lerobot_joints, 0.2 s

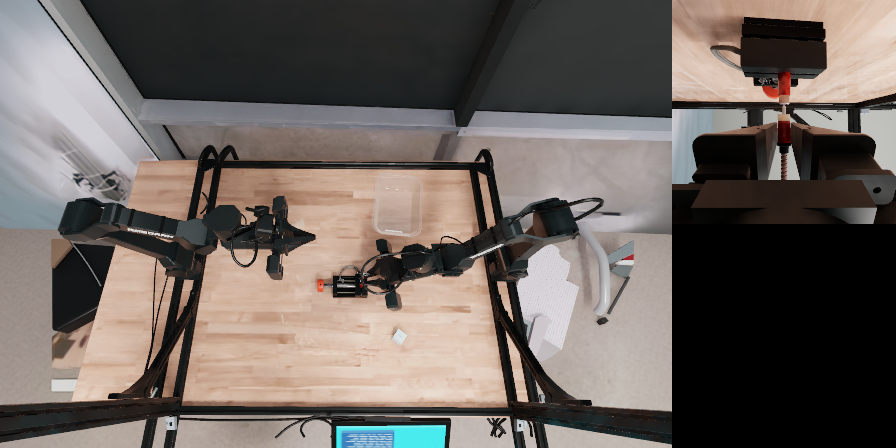R joints 7 96 28 42 0 1, 409 49 84, 90 11 -43, -12 99 0, 11. Camera 485 321 1042, 0 -42 -91, -100 -1 1
{"j1.pos": 6.8, "j2.pos": 95.8, "j3.pos": 28.1, "j4.pos": 42.2, "j5.pos": -0.3, "j6.pos": 0.7, "grip.pos": 13}

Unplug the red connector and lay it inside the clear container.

{"j1.pos": 6.8, "j2.pos": 90.0, "j3.pos": 29.9, "j4.pos": 34.9, "j5.pos": -0.1, "j6.pos": 0.8, "grip.pos": 0}
